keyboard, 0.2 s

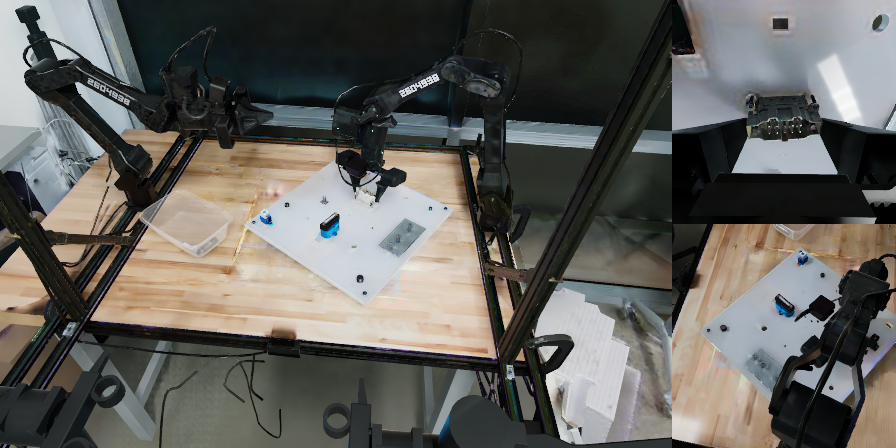R 83 696 869, -8 98 -17, 76 -5 -64, 64. Camera 760, 0 68 73, 100 0 0

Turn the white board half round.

> a24 w6 k1 q8 j1 x41
